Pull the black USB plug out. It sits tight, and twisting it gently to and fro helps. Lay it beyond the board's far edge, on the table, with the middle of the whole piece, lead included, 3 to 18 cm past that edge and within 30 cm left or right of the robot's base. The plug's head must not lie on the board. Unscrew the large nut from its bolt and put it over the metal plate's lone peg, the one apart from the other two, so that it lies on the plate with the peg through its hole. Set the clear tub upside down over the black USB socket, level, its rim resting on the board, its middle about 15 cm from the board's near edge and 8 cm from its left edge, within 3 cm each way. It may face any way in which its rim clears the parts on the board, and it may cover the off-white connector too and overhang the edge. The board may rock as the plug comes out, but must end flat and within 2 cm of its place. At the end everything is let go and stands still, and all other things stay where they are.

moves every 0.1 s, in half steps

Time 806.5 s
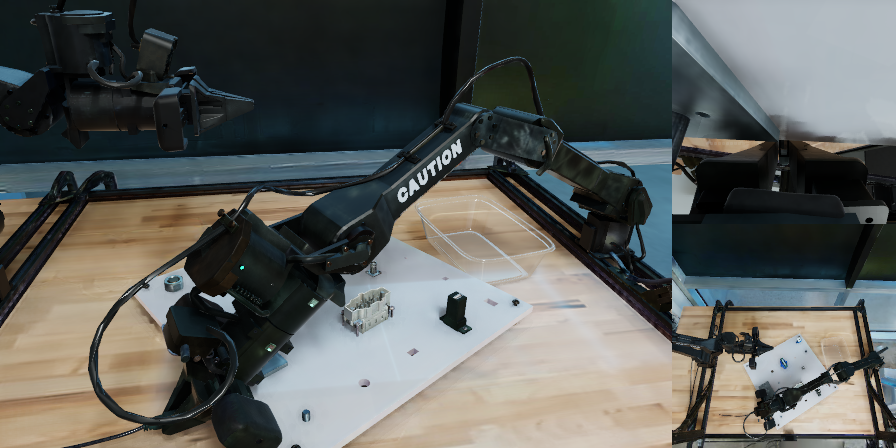C526 R459595339431566472545510411008

R496506499
hold
hold
hold
hold
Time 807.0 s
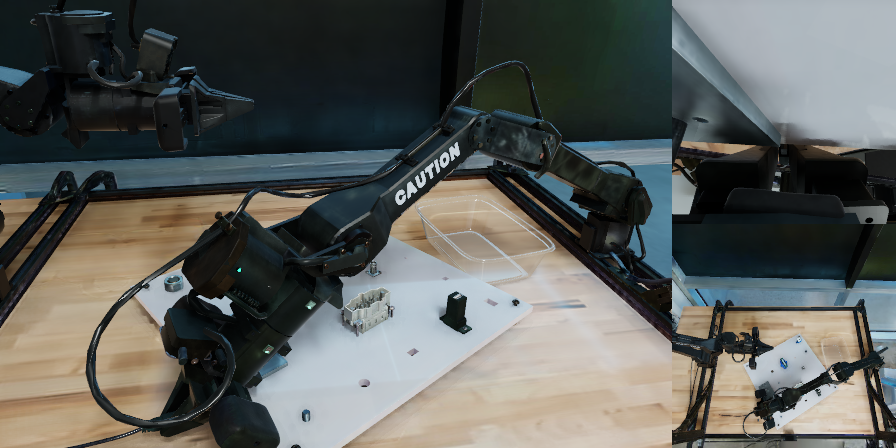C526 R459595339431567472545510411008

R500500500500500502516
R500500500500500502516
R502500500500500500510
R500498498
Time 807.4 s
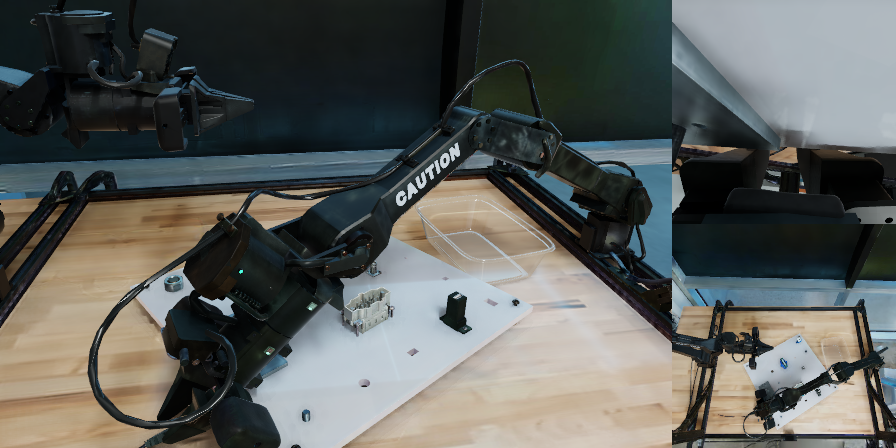C526 R459595339431566472545510411023

hold
hold
hold
R505492505
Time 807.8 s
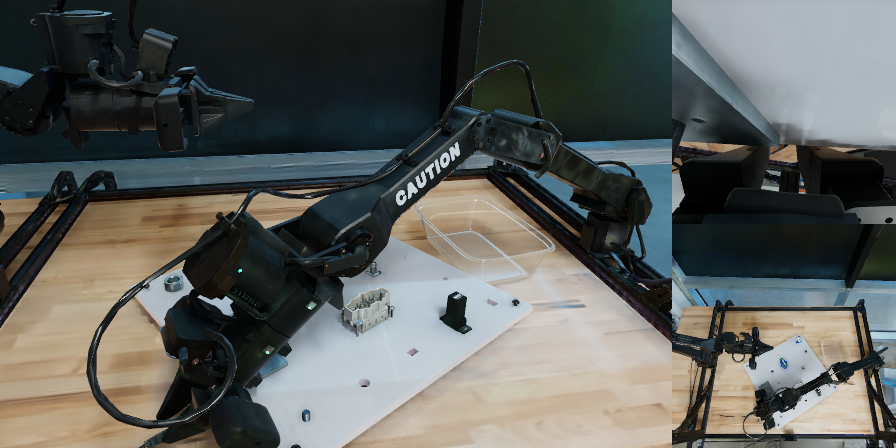C526 R459595339431566472545510411023

R511482508
R522466518
R530452527497502504500
R539452536493504509500
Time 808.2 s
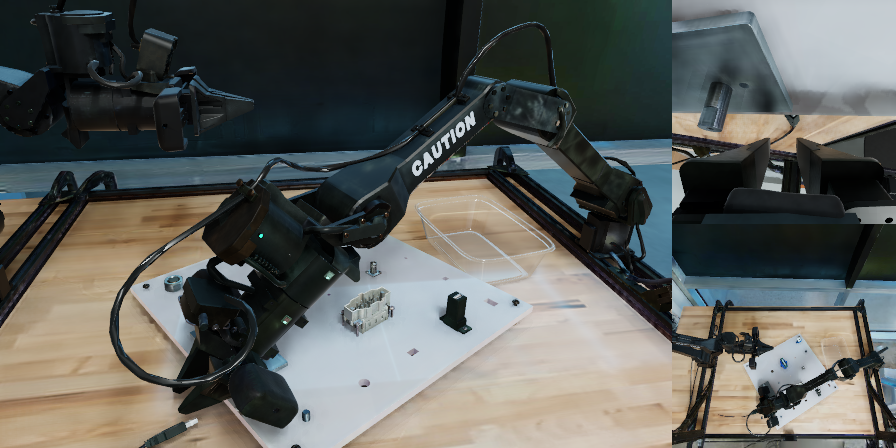C526 R464588343429565472545510411023

R544462545490508513500
R537474538490506511500
R538480540488508512500
R543482547485510516500
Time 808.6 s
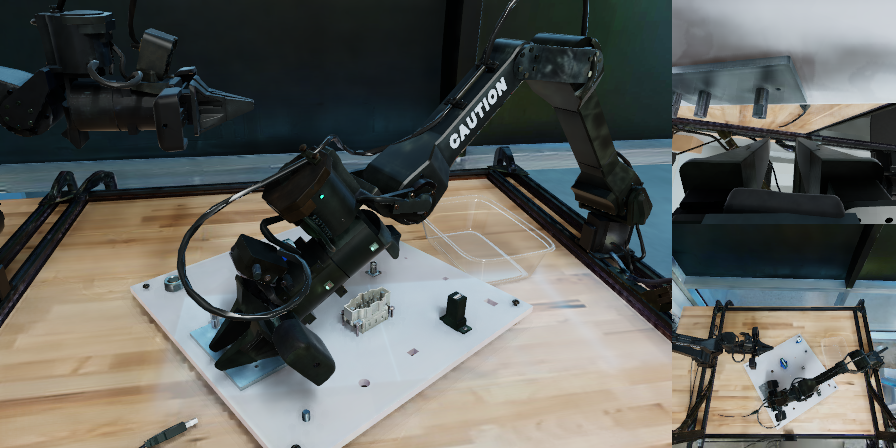C526 R472582351423556471539507408023

R547484550485510518500
R542484555485510516505
R537482560485510518505
R527486551488510514500
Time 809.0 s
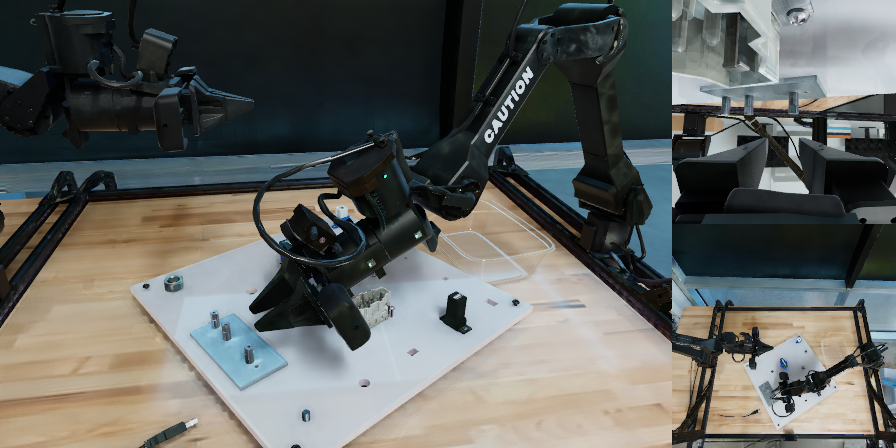C526 R479578362414543472532501405027

R502492551493508509506
R480496562495508507506
R478498553497506506500
R471500544498504502507
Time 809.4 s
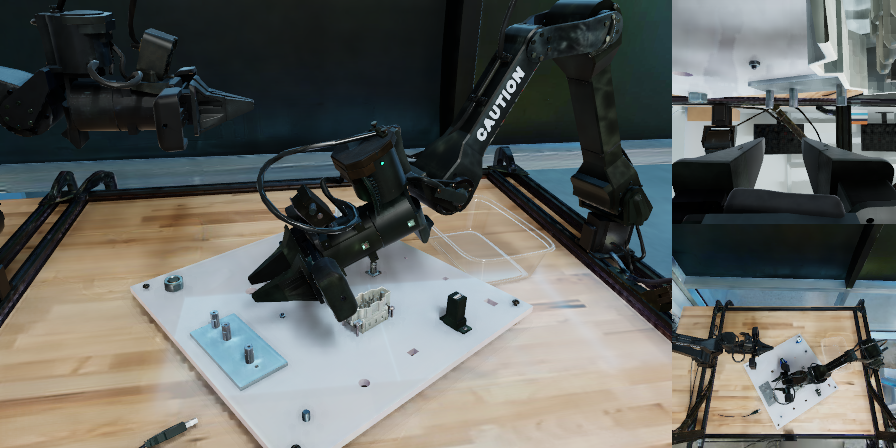C526 R476577372411538475527499404034

R461504545500502500507
R451504557
R451506557500504500506
R451506553500504500506
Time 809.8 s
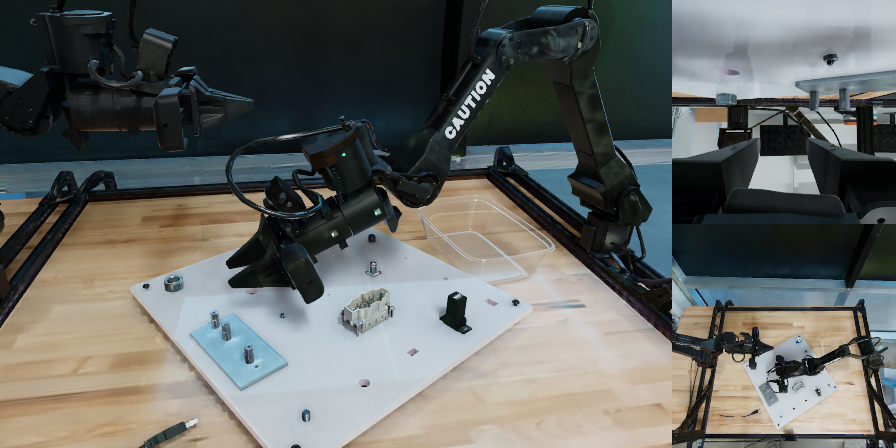C526 R467578383411538477525499403042

R452506551500504500500
R450508551502504500500
R453510543
R461508532500502500500
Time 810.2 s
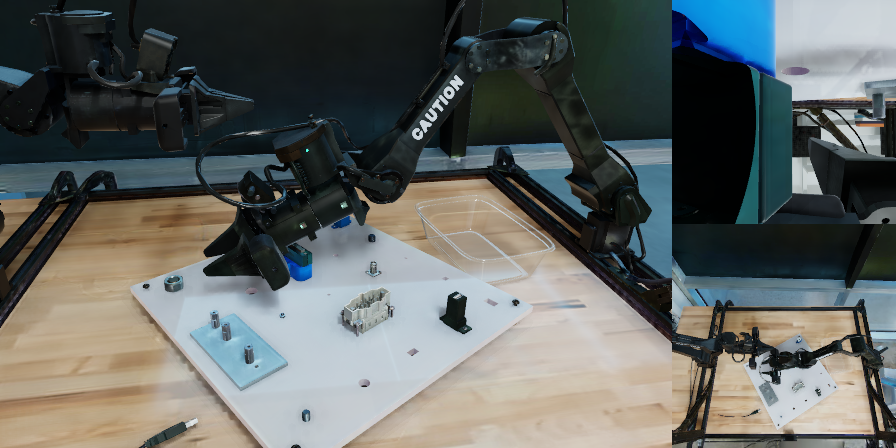C526 R458580393410539479522499403044

R477506521
R480508511500502498500
R478510509
R479510507
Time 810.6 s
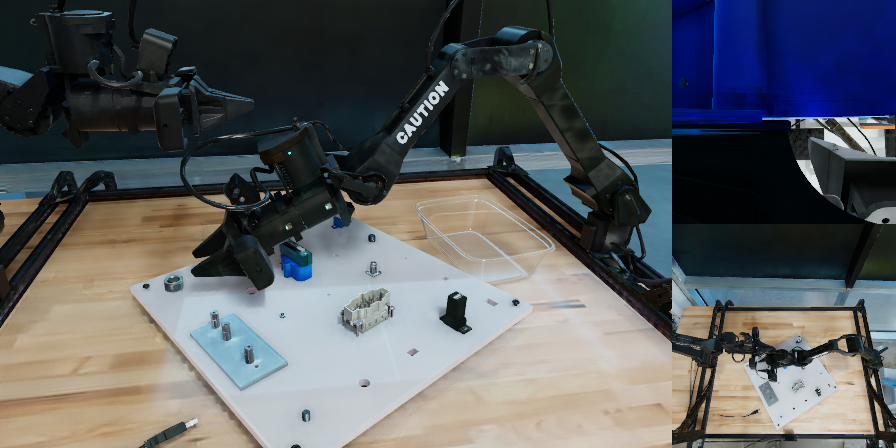C526 R453582395410540480521499402044

R485510506
R487508506500500498500
R489504504
R491504505
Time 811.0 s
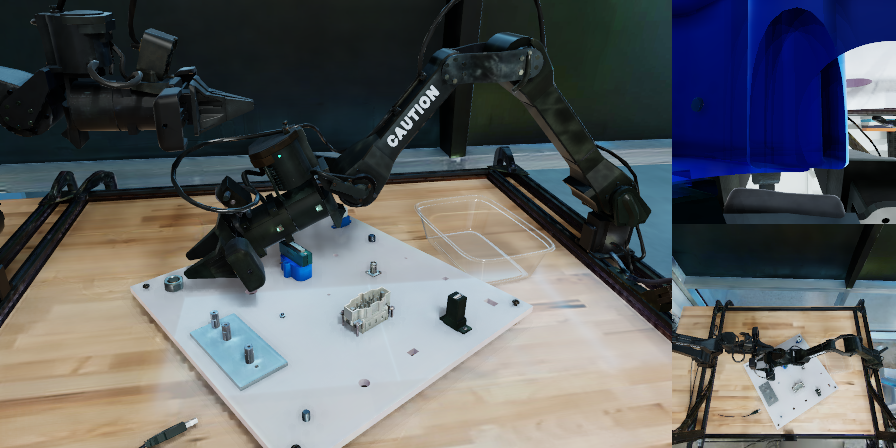C526 R451584397411540480521499402044

R491506503
R489506504500500498500
R491506503
R496502501
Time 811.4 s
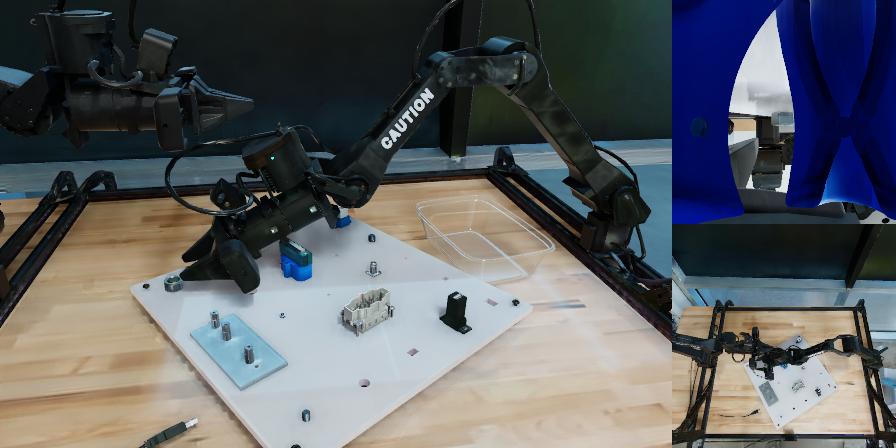C526 R449585397411541480521499402044

hold
hold
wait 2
R494502497
R490506496
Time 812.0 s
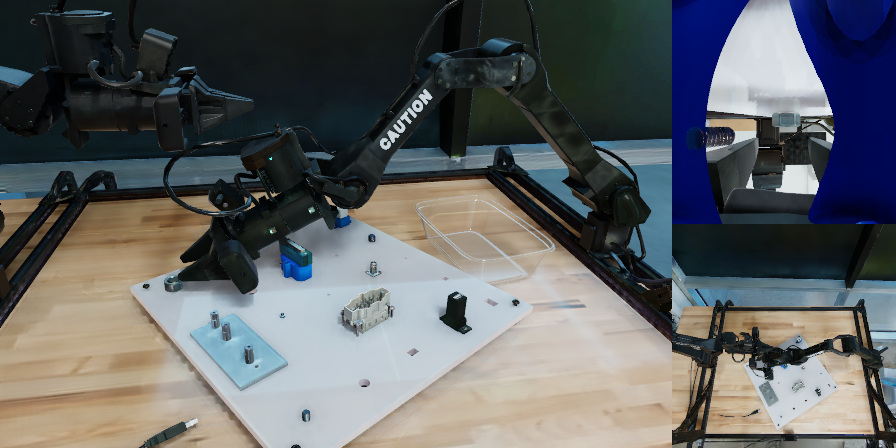C526 R448585397411541480521499402044

R483512493500500500495
R481514491502500500495
R483510491
R486508496
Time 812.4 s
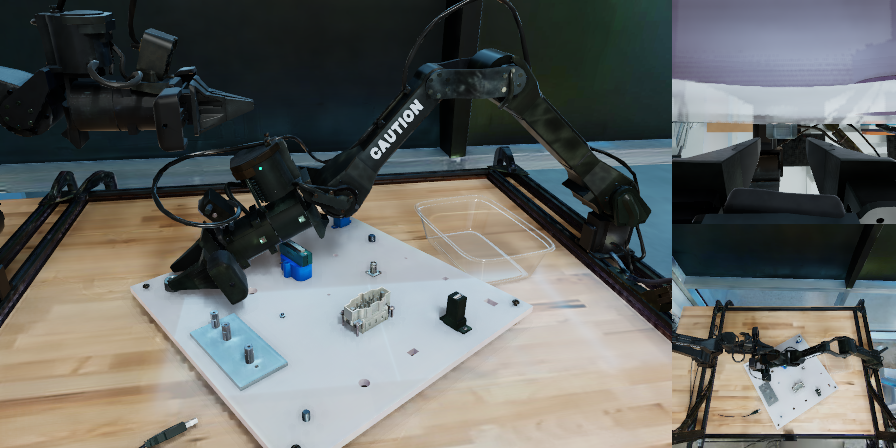C526 R445588395411541480522499402040

R488506496
R492506499
R498504500500500500471
R500500500500500500471
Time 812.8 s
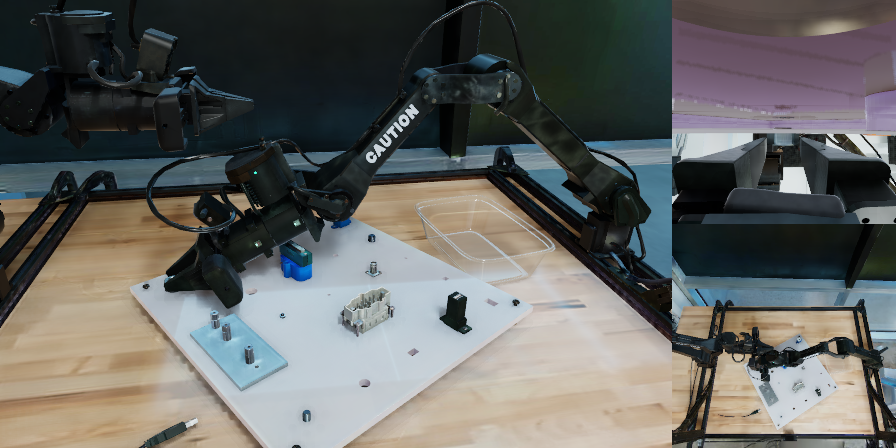C526 R444589395411541480521500402028

R500500502500500500482
R500500500500500500485
R500500500500500500485
R500500500500500500485
R500500498500484498490
R500500498500468500490
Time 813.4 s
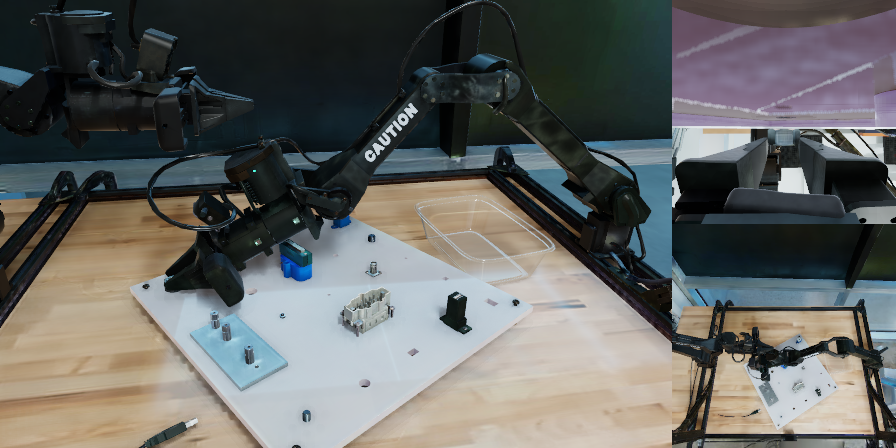C526 R444589395413542475527499404027

R501498496502460500490
R501500496502460500490
R501498496502460500490
R503500496502458500490
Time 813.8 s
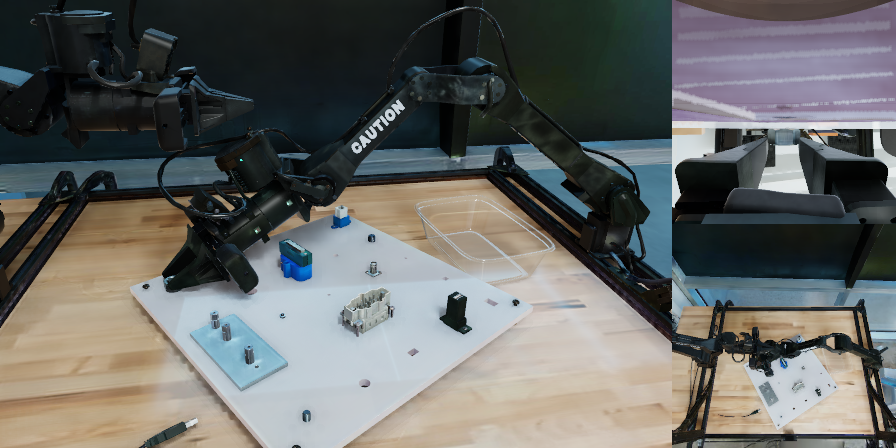C526 R444589394423542451553499415027

R503498496502460500490
R502500498502460500490
R505500497500460500490
R505500497500460500490
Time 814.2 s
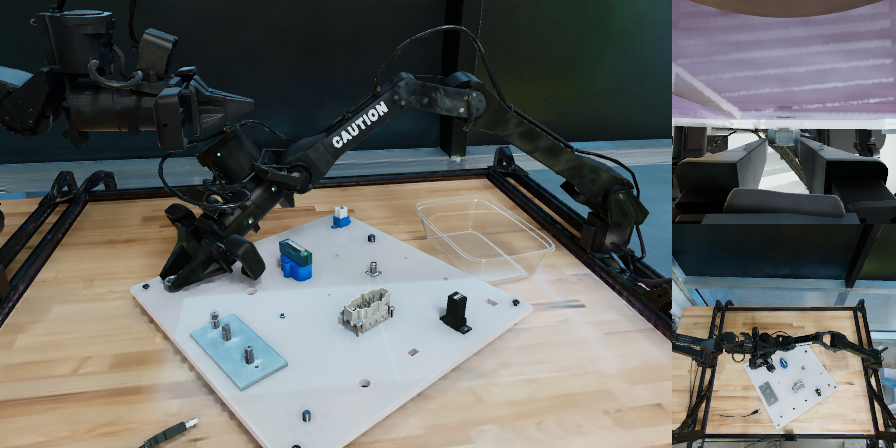C526 R444589394440541432575499433027

R502500498500476500514
R500500500500492500510
R500500498500500500507
hold
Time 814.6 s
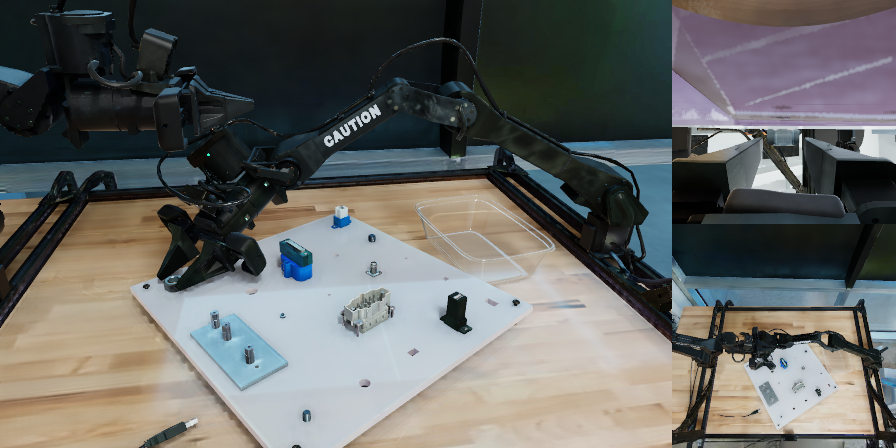C526 R445589393445541428579500439036

hold
hold
R500500502500516498500
R498500502498532500500
R496500501498540500500
